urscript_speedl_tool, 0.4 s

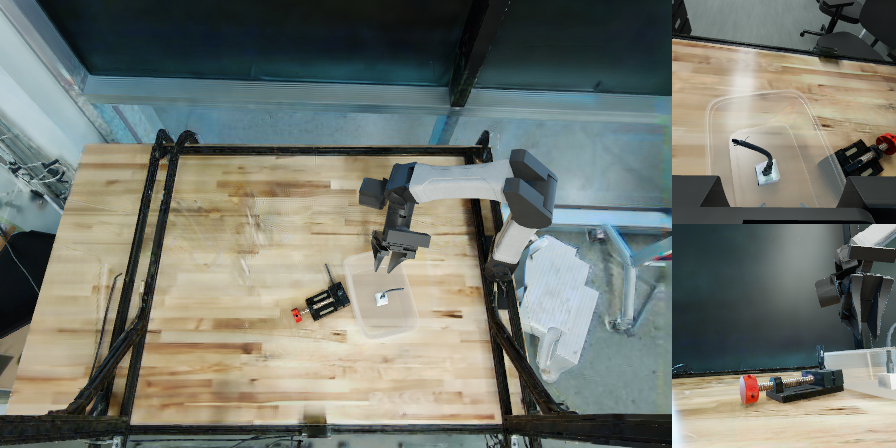R 124 961 319, -17 58 -80, -98 -19 7, 29. Camera 1054, 1 91 41, 100 -1 0

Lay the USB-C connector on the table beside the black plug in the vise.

speedl(in_tool([-0.002, 0.000, 0.000, 0.00, 0.01, 0.00]), a=5)
rq_move(156)
